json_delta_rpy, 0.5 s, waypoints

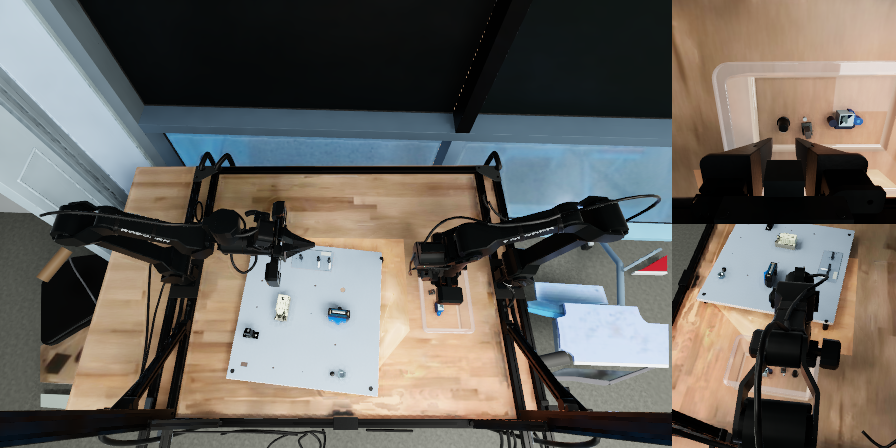R 201 10 59, 5 -1 -100, 1 100 -1, 22. Camera 469 334 1036, 1 -44 -90, -100 -2 -1

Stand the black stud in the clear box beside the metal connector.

{"arm": {"position": {"x": 1.0, "y": -0.1, "z": 54.8}, "rotation": {"roll": 0.0, "pitch": -0.3, "yaw": -0.1}, "grip": 0.27}}
